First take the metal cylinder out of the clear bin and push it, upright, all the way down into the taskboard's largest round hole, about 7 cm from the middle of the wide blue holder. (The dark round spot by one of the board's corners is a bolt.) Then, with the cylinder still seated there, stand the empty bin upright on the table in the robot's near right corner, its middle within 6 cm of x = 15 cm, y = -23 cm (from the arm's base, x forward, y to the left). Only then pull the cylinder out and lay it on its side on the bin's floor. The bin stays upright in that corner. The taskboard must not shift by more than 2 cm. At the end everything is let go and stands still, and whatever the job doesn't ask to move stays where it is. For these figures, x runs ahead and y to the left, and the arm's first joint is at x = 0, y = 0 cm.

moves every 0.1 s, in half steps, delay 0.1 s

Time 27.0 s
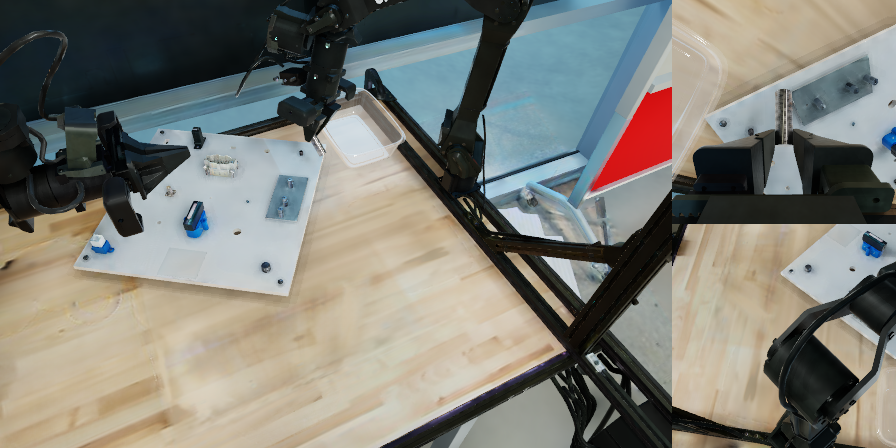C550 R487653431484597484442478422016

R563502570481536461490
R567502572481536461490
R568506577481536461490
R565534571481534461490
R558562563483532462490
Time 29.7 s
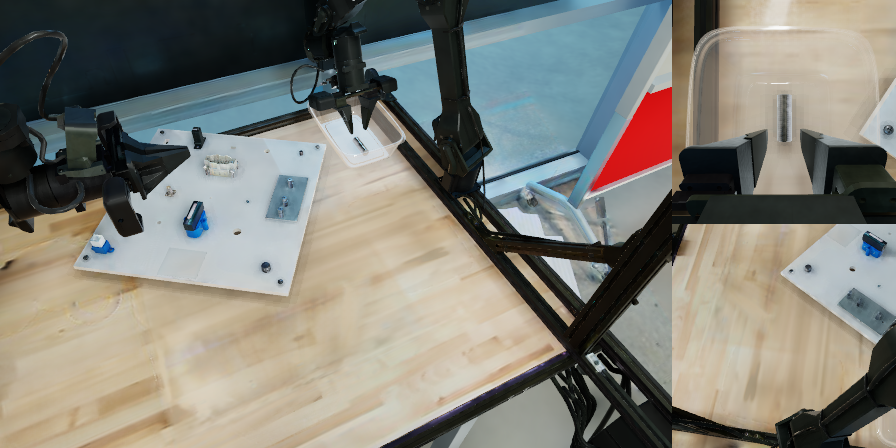C550 R508666455513595471409500459029

R501422503535500515500
R499438502528500512500
R499450502521500508500
R500472500509500505500
R502490501
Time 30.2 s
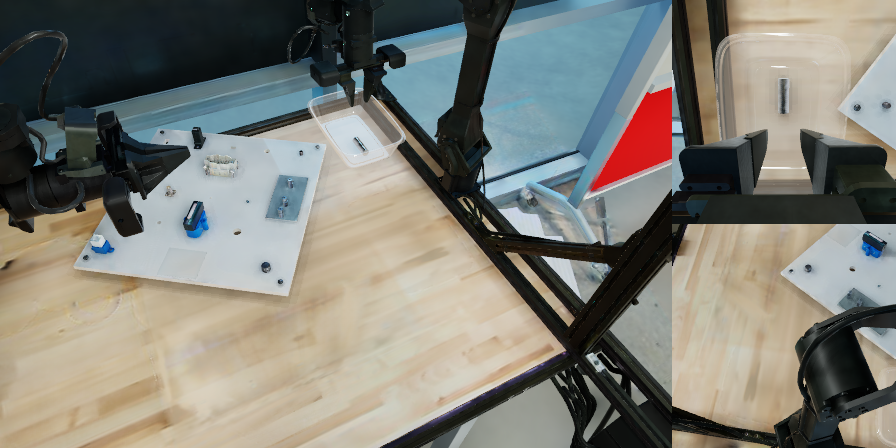C550 R508652455504600492409501458029

R502500501
hold
hold
hold
hold
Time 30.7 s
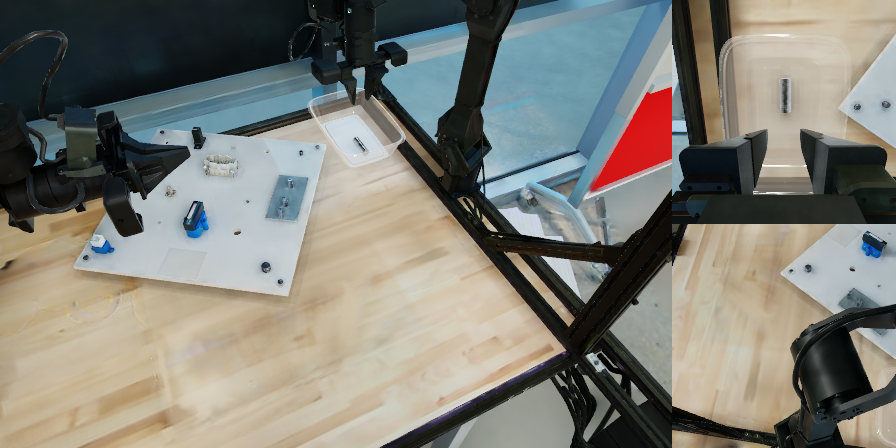C550 R508652455504600492409500459029

hold
hold
hold
hold
hold
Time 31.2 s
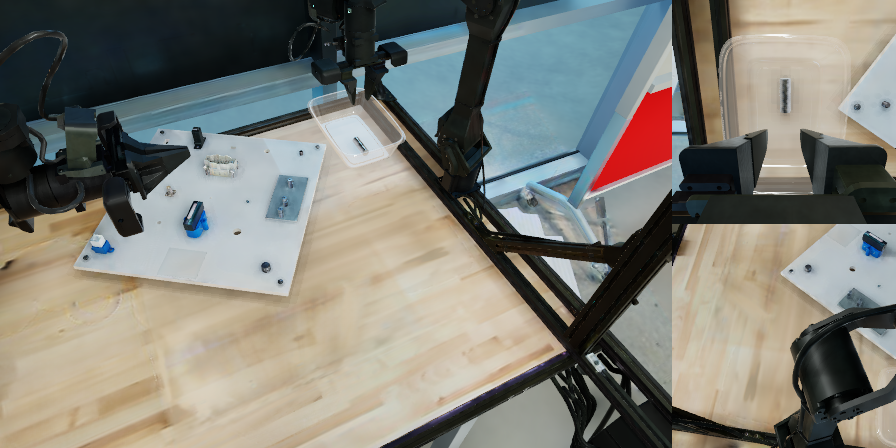C550 R508652455504600492409500459029

hold
hold
hold
hold
hold
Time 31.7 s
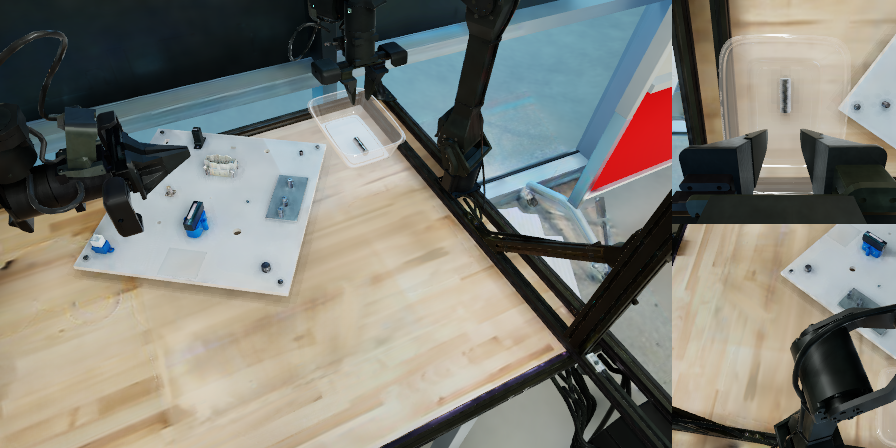C550 R508652455504600492409500459029

done
